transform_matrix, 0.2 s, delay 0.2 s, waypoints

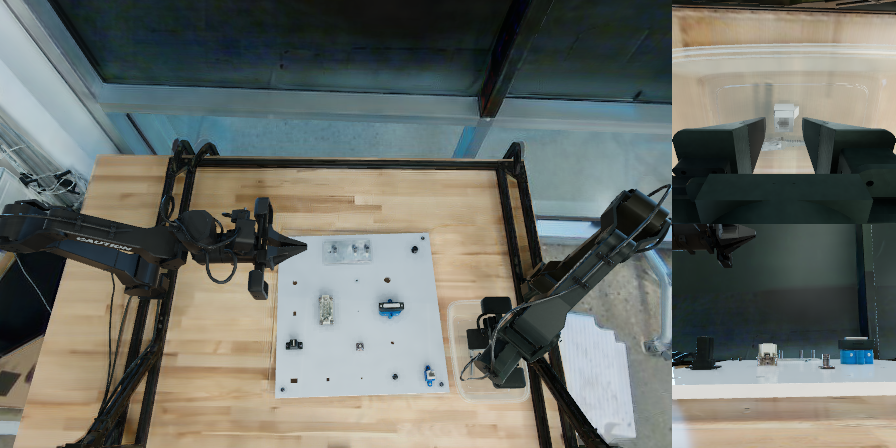R 124 132 42, 0 -1 -100, -3 100 -1, 32. Camera 474 303 1049, 1 -42 -91, -100 -2 0
matrix: -1.000 -0.028 -0.002 0.124 -0.028 1.000 -0.005 0.132 0.002 -0.005 -1.000 0.042; gripper: 0.032

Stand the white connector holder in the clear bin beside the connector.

matrix: -0.999 -0.033 -0.002 0.143 -0.033 0.999 -0.005 0.145 0.002 -0.005 -1.000 0.115; gripper: 0.050
